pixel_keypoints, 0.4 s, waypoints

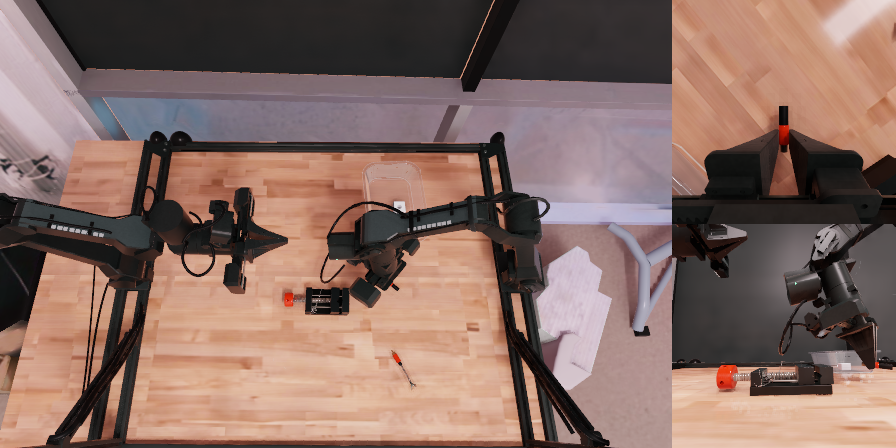R 122 132 1041, 19 52 83, -63 71 -30, 9. Camera 1037, 4 -39 -92

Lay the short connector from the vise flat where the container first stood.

R545551516555582510550592513
